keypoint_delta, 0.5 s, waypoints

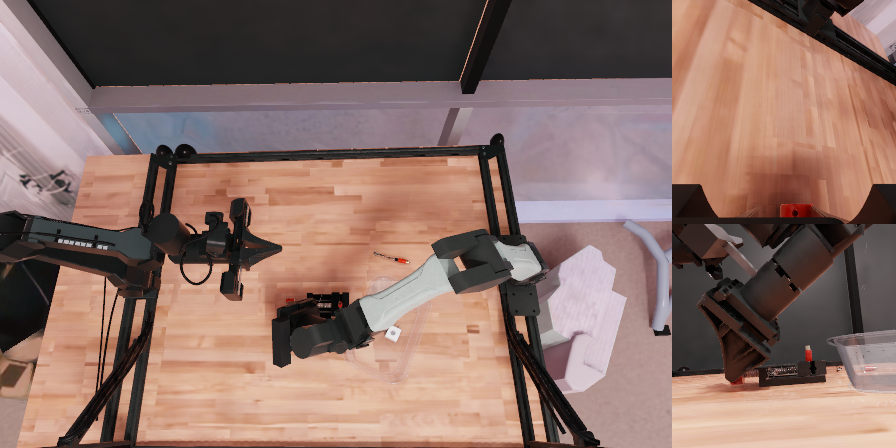R -113 1040 233, -76 55 34, 0 -53 85, 42. Camera 1072, -1 92 40, 100 1 0

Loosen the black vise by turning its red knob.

R499510500502498523503478519
